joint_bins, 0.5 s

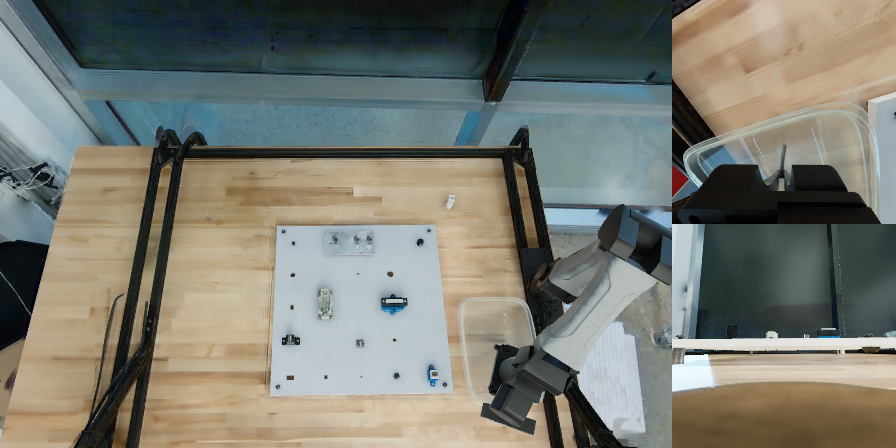R joints 55 91 49 -52 -1 -15, 114 150 31, -5 -4 -100, 94 -34 -3, 6. Camera 485 283 1040, -1 -40 -92, -100 0 1

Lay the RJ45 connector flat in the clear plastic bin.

128 129 129 127 128 128 0
